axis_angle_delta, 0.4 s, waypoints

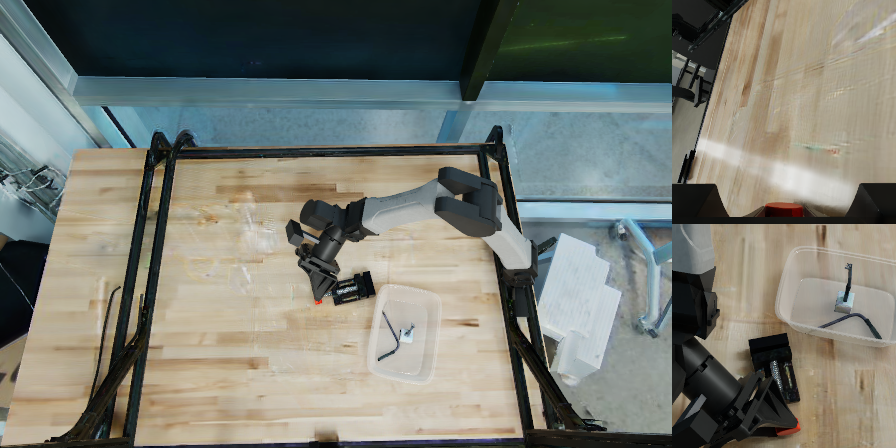R 481 40 27, 53 66 -53, 17 -70 -69, 31. Camera 446 319 1074, -1 -40 -92, -100 1 0

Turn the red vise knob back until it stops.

position: 0.2 -0.5 0.2; rotation: -0.97 -0.24 -0.03 21.0; gripper: 1.8
